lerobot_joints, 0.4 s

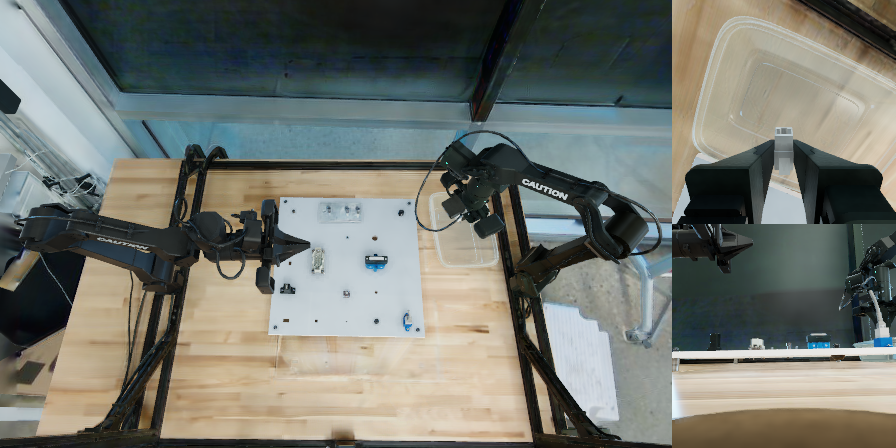R joints -46 80 56 -65 -1 -74, 157 -164 99, 1 0 -100, -46 89 -1, 15. Camera 474 304 1031, 1 -43 -91, -100 -1 0
{"j1.pos": -46.4, "j2.pos": 80.3, "j3.pos": 55.8, "j4.pos": -64.7, "j5.pos": -0.5, "j6.pos": -73.5, "grip.pos": 19}

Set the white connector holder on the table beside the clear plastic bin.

{"j1.pos": -54.0, "j2.pos": 92.6, "j3.pos": 68.1, "j4.pos": -64.6, "j5.pos": -0.3, "j6.pos": -70.1, "grip.pos": 0}
